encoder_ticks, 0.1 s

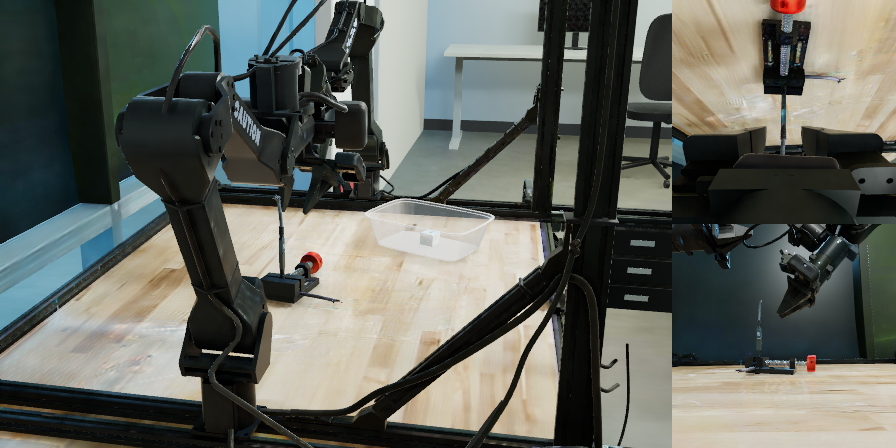R joints -4 102 71 -19 3 3, 470 -40 134, 65 -10 -75, 14 99 0, 32. Camera 1664 246 489, -94 -17 -30, -18 98 0
2007,3204,2857,1837,2087,2084,32

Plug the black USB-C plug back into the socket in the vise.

done
